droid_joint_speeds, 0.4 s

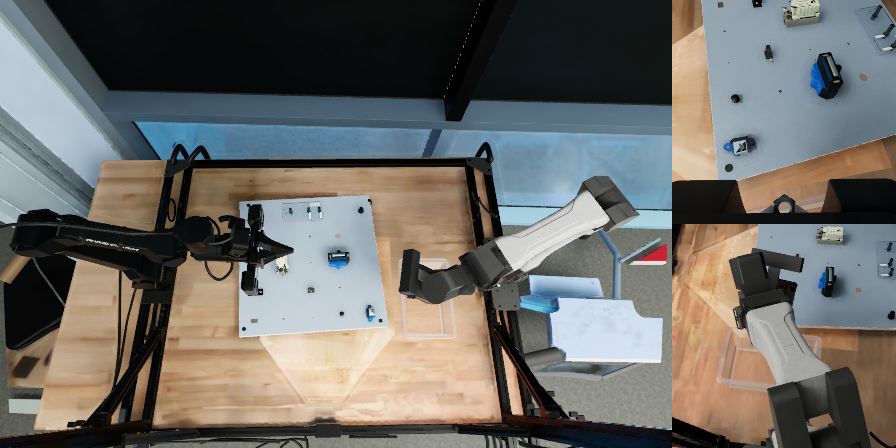R joints 24 68 40 -26 24 25, 271 66 112, 66 -14 -74, -17 -98 4, 16. Camera 458 304 1078, -1 -39 -92, -100 0 1

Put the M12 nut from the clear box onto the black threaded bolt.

[-0.39, 0.45, 0.29, 0.26, -0.77, -0.77, 1.00]
